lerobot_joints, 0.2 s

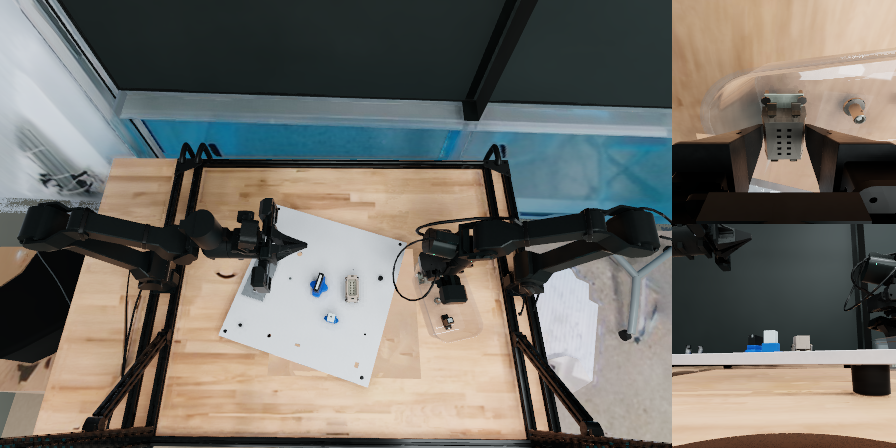R joints -6 70 32 -38 -3 -12, 219 -15 36, 25 3 -97, -11 99 0, 33. Camera 466 308 1027, 1 -42 -91, -100 -2 0
{"j1.pos": -6.3, "j2.pos": 70.4, "j3.pos": 32.4, "j4.pos": -37.7, "j5.pos": -3.3, "j6.pos": -12.2, "grip.pos": 41}

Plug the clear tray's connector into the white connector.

{"j1.pos": -6.1, "j2.pos": 70.4, "j3.pos": 32.4, "j4.pos": -37.7, "j5.pos": -3.4, "j6.pos": -12.6, "grip.pos": 0}
